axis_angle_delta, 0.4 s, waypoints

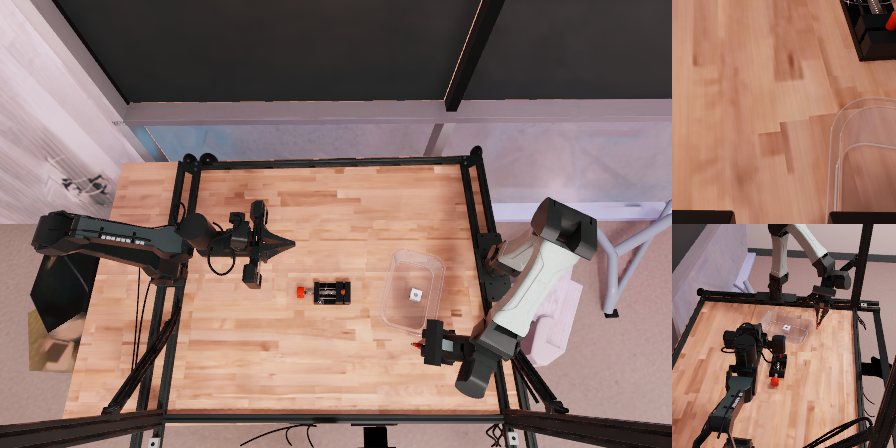R 232 214 65, 70 -17 -69, -16 -98 7, 8. Camera 452 314 1067, -1 -39 -92, -100 1 0

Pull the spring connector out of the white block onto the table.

position: 1.5 1.5 -2.9; rotation: 0.19 -0.98 -0.05 10.6; gripper: 0.0
